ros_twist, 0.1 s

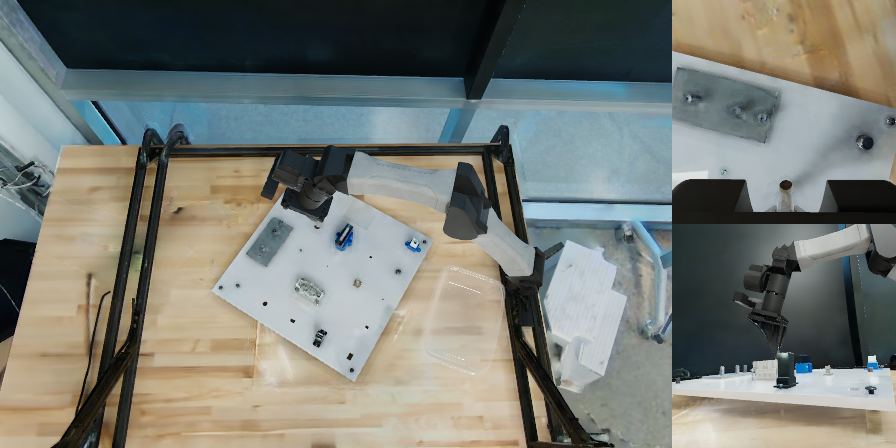R 480 -144 93, 31 -11 -94, -30 -95 1, 13. Camera 453 292 1071, -2 -39 -92, -100 1 1

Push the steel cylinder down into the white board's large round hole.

twist: {linear: {x: -0.001, y: 0.001, z: -0.027}, angular: {x: 0.00, y: 0.00, z: 0.00}}
gripper: {position: 0.000}
